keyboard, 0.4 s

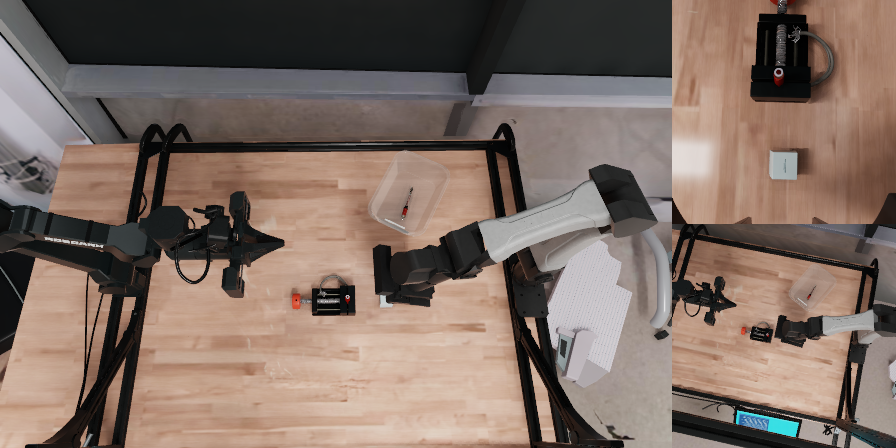R 159 980 265, -44 90 -1, -3 0 100, 46. Camera 1068, 0 92 40, 100 0 0

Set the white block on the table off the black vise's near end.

> a1 w1 x1
